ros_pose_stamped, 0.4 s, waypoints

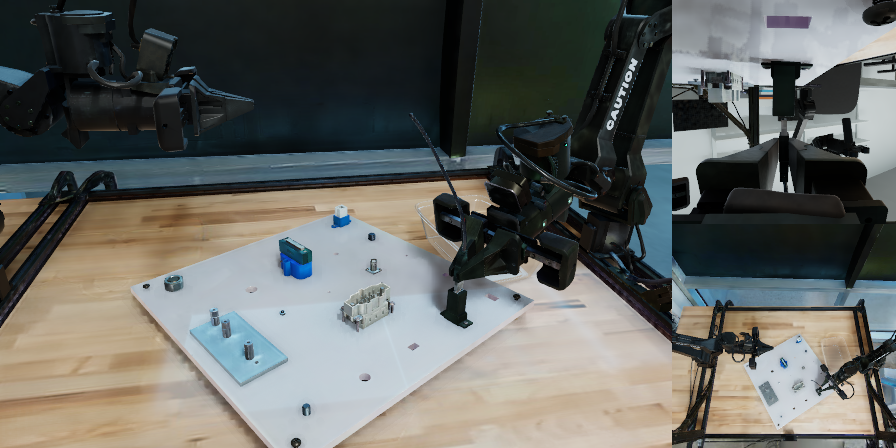R 309 154 105, 84 49 -25, -50 87 1, 7. Camera 533 622 415, -15 -88 -45, -99 17 0
pose: {position: {x: 0.3086, y: 0.1538, z: 0.1046}, orientation: {x: -0.204, y: 0.764, z: 0.161, w: 0.590}}
gripper: {position: 0.0073}

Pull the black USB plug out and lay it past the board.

pose: {position: {x: 0.3122, y: 0.1562, z: 0.1162}, orientation: {x: -0.204, y: 0.758, z: 0.162, w: 0.598}}
gripper: {position: 0.0000}
